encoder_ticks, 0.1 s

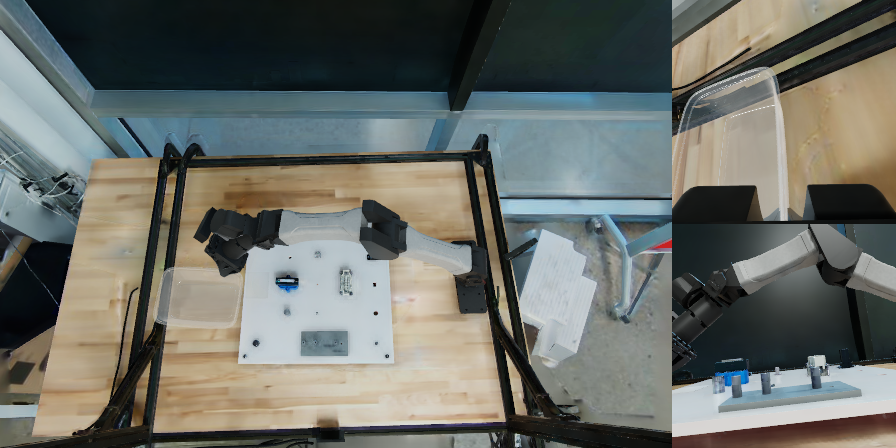R joints -7 150 133 -26 -18 19, 643 -18 49, 72 21 -66, -14 -89 -43, 5. Camera 365 279 1094, -1 -38 -93, -100 3 0
1963,3760,3561,1748,1847,2265,5

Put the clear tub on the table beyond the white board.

1964,3756,3559,1744,1848,2265,0
